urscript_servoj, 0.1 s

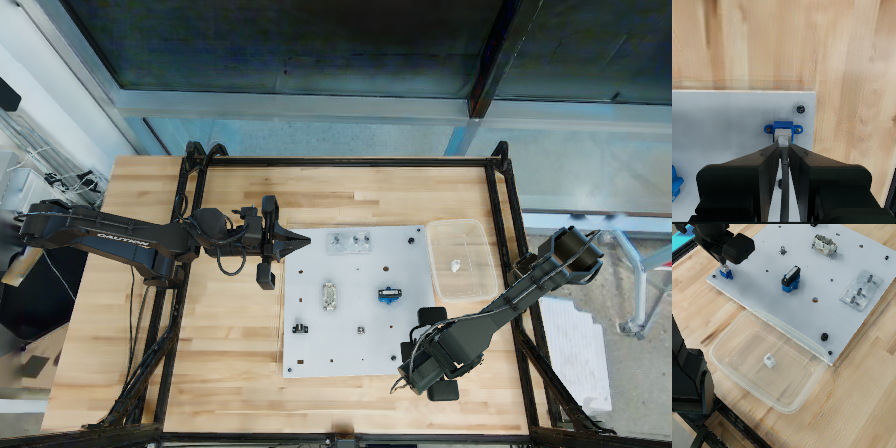R joints 37 104 77 -63 1 34, 264 197 86, 0 -2 -100, -5 100 -2, 8. Camera 475 294 1025, 1 -41 -91, -100 -1 0
servoj([0.6436, 1.8225, 1.3526, -1.1050, 0.0137, 0.5895])
rq_move(229)

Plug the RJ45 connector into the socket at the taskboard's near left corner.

servoj([0.6442, 1.8226, 1.3489, -1.0998, 0.0155, 0.5964])
rq_move(255)
